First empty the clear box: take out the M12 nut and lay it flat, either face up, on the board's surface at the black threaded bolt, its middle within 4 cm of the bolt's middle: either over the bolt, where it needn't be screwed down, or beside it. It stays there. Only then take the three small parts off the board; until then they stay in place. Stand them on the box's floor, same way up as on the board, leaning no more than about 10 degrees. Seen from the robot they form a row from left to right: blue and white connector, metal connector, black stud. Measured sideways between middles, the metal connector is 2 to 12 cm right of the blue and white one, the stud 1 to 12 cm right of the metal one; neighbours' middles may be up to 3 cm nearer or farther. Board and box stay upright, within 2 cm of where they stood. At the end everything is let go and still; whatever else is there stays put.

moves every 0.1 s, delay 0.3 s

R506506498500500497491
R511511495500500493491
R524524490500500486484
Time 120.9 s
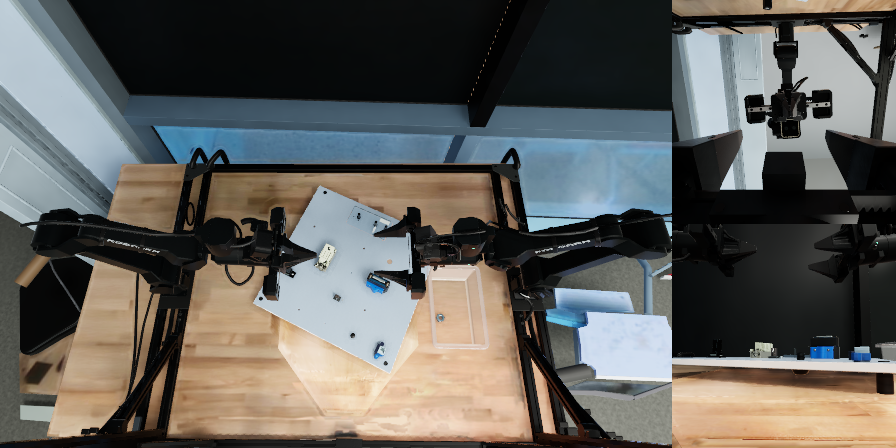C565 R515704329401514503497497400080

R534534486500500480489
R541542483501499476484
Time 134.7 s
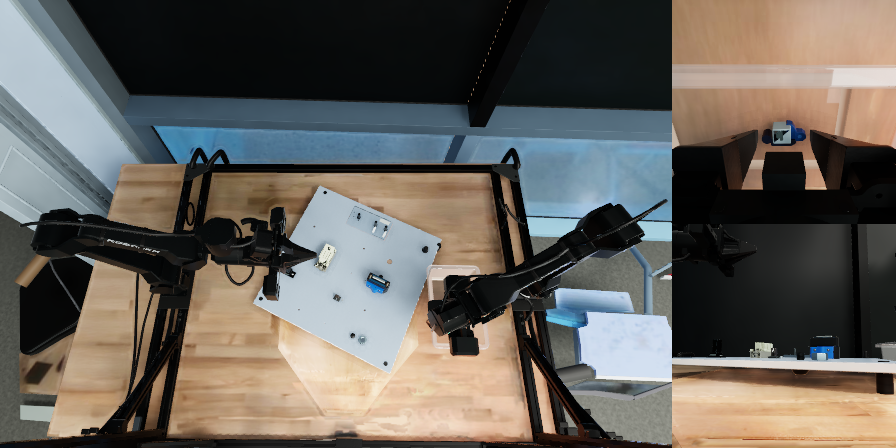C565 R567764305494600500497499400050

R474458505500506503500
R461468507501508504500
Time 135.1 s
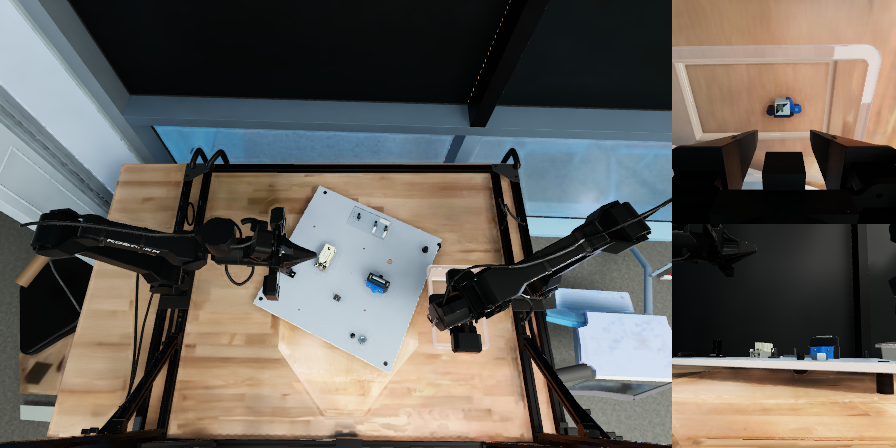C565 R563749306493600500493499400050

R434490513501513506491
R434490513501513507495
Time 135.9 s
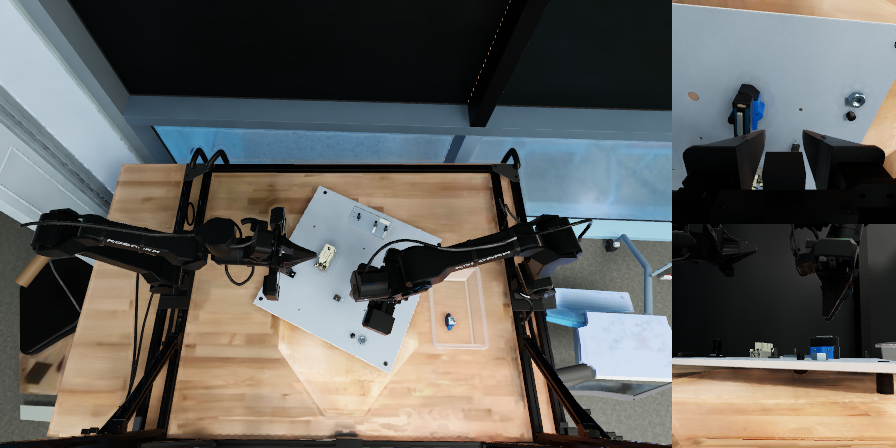C565 R514740317478597509461500408035

R481521502
R489514500
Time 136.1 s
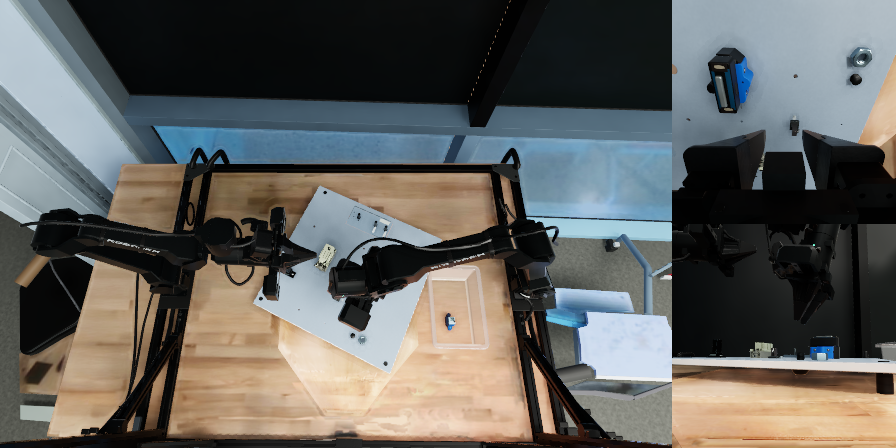C565 R504744318476596512455499411035

R495505500
R498501499
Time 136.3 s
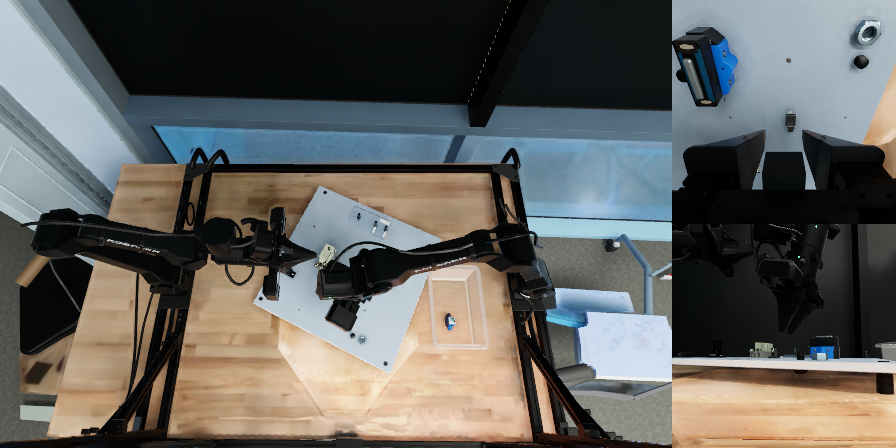C565 R500749319476596512454499411035

hold
hold
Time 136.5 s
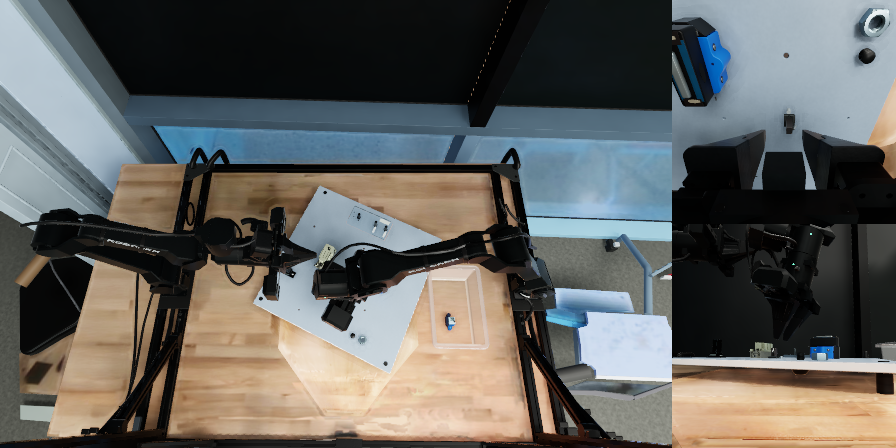C565 R499751319476596512454499411035

hold
R496505500501501500500
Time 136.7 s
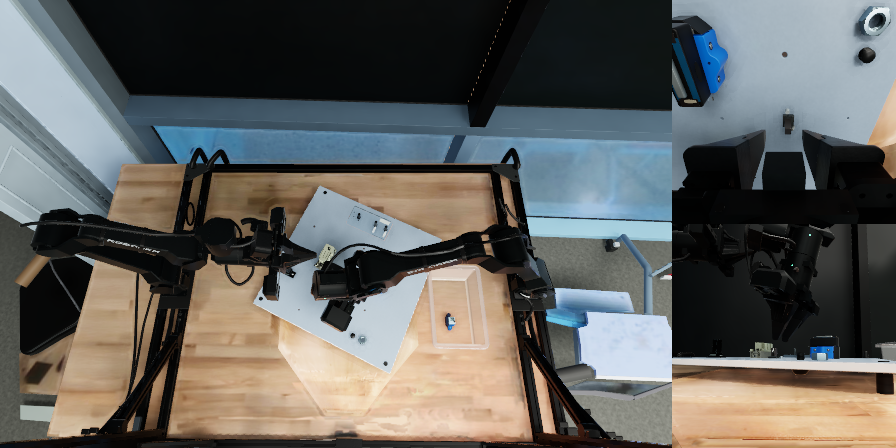C565 R499751319476596512454499411035

R493512500
R493513500
R495512499
R497509500
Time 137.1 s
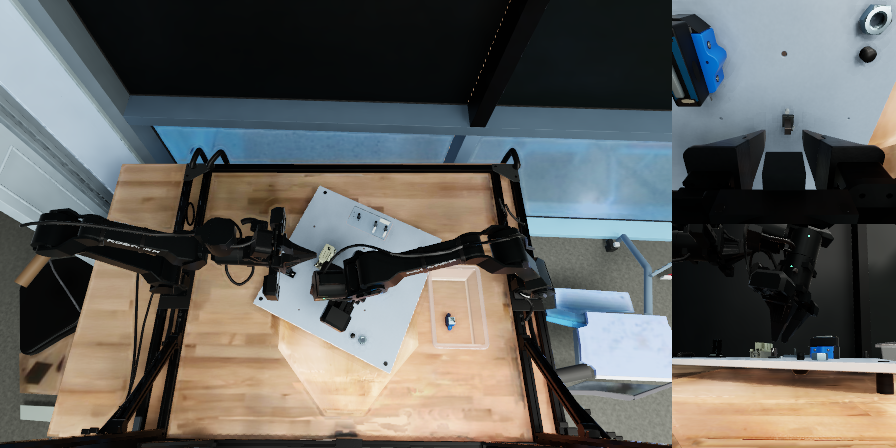C565 R498753319476596513454500411035

R499508500
R500504500500500500465
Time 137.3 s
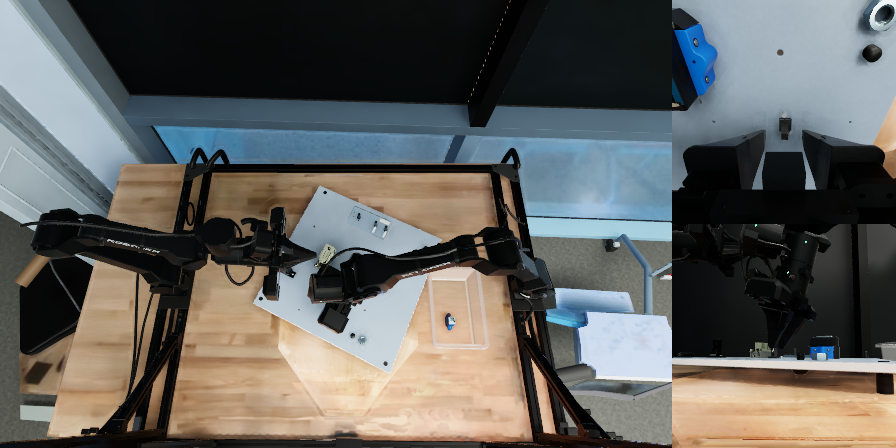C565 R497755319476596513454500411035

R500502499500500500465
R500500500500500500478
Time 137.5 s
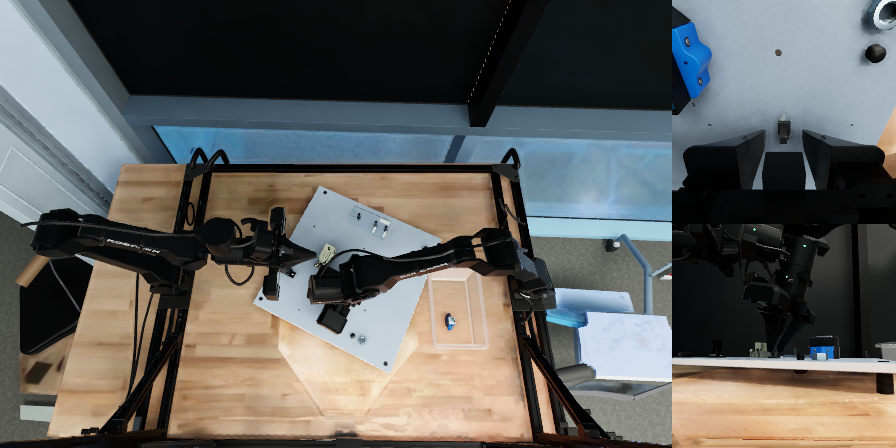C565 R496756319476596513454500411035

R500501500500500500490
R500500500500500500490
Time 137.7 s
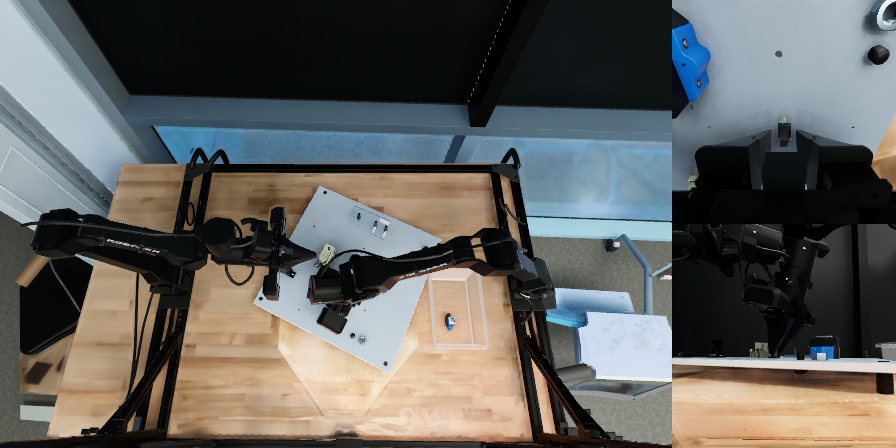C565 R496757319476596513454500411017

R500500500500501500490
R500494500
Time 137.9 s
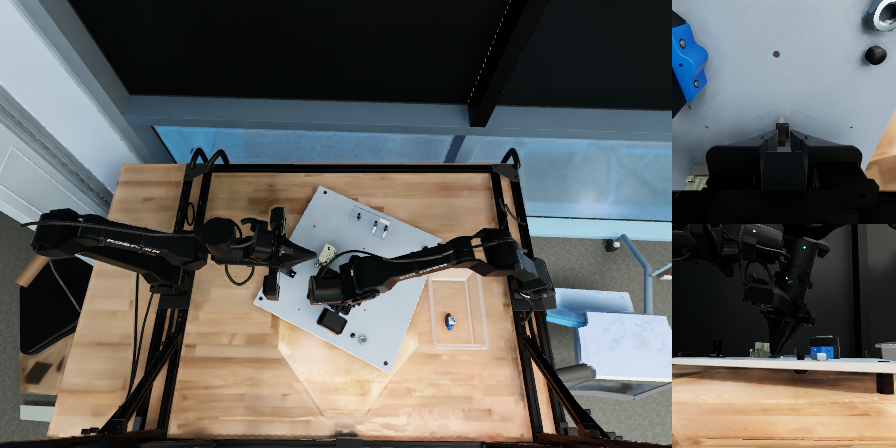C565 R496757318476596512454500411011

R500490501
R500480501
R501472500
R501481500
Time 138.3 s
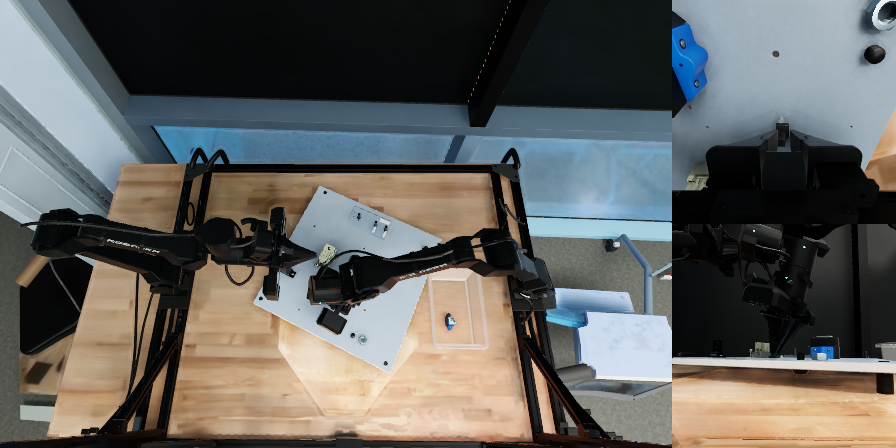C565 R496755319476596513453500412011

R500494500
hold
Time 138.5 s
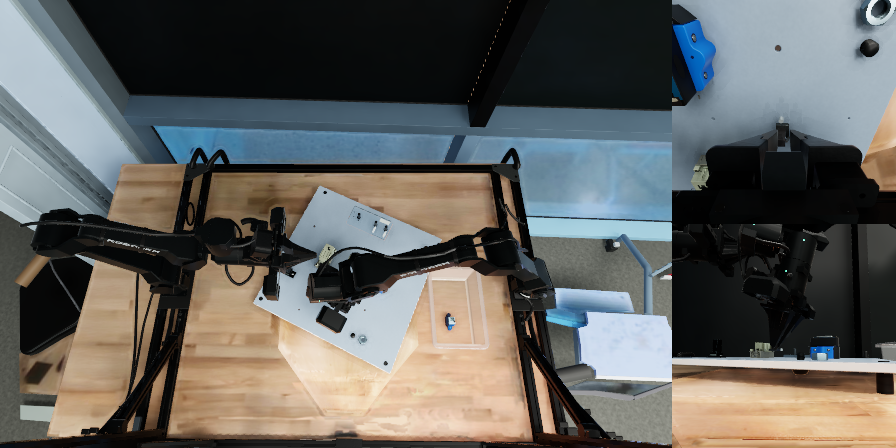C565 R496750319476596513453500412011

hold
hold
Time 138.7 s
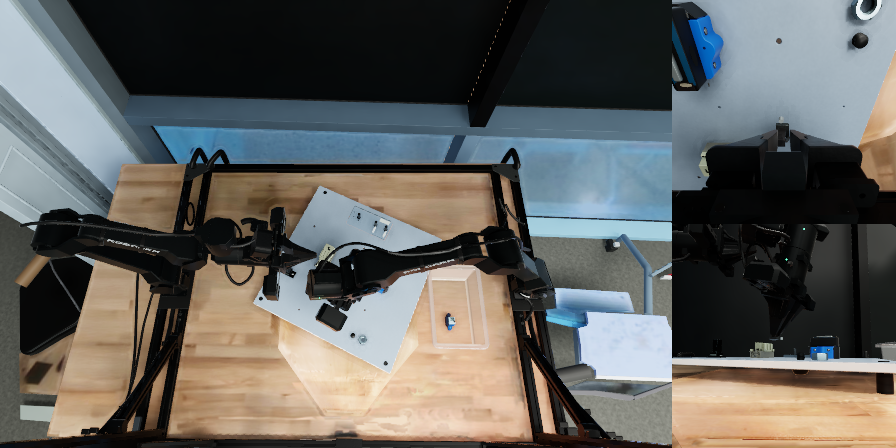C565 R496748319476596513453500412011

hold
R506492499500498500490
